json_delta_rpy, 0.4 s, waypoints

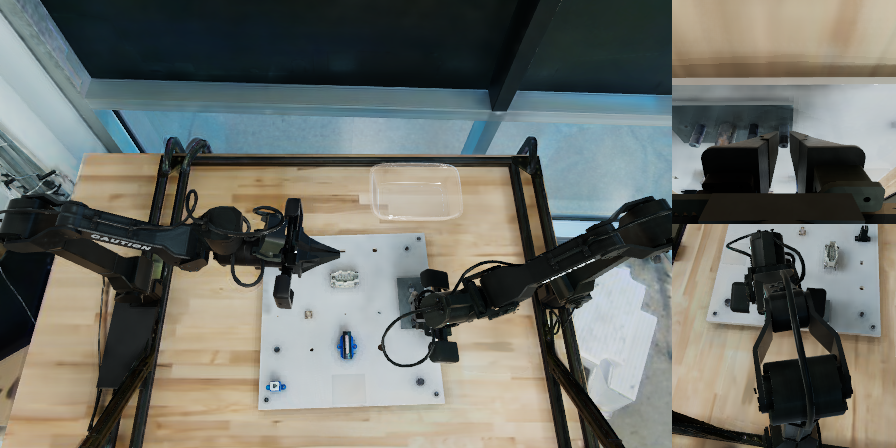R 314 70 51, 49 1 -87, -3 100 -1, 9. Camera 487 312 1042, 0 -43 -90, -100 -1 0

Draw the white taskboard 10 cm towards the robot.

{"arm": {"position": {"x": -8.1, "y": -0.2, "z": -1.0}, "grip": 0.00}}
